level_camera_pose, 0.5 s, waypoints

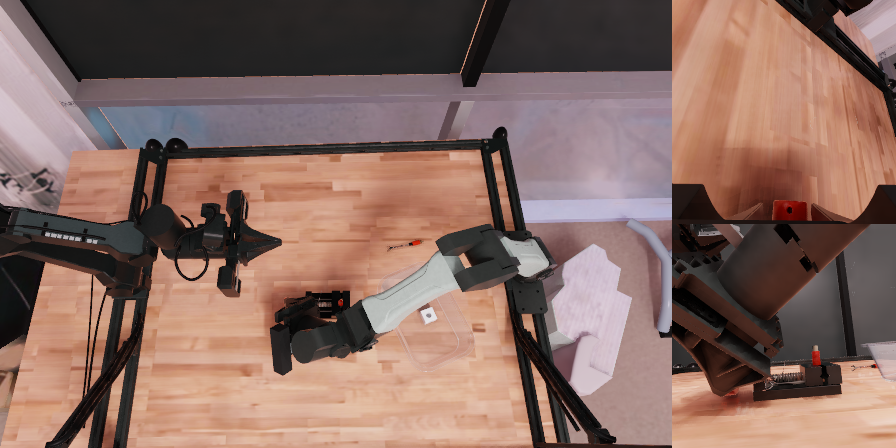R -95 1024 258, -76 53 39, -5 -64 77, 42. Camera 1055, 1 91 41, 100 -1 0
R476756315424553539495436577042

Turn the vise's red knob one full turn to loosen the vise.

R476757316425552541497435576043
